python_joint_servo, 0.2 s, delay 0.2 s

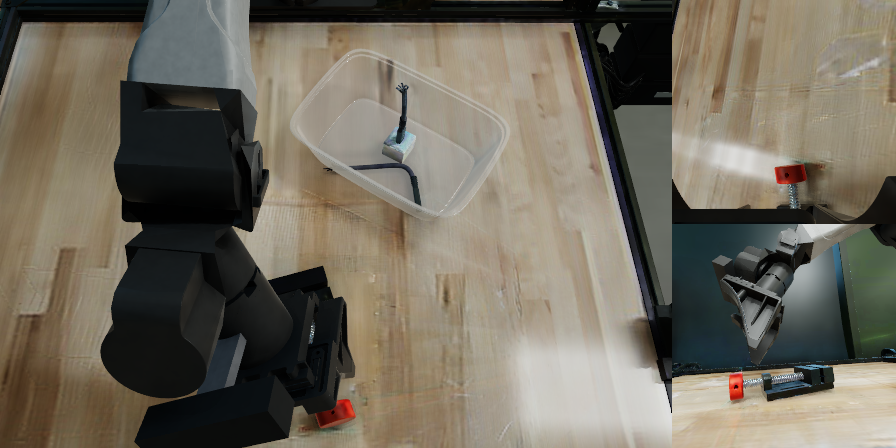R joints -5 129 104 -37 -27 0, 506 30 67, 46 41 -79, 12 -91 -41, 54. Camera 628 43 584, -45 0 -89, 0 100 0
arm.servo_j([-0.095, 2.255, 1.816, -0.645, -0.475, 0.008])
arm.gripper.move(0.054)

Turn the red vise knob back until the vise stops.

arm.servo_j([-0.141, 2.372, 1.831, -0.460, -0.726, -0.026])
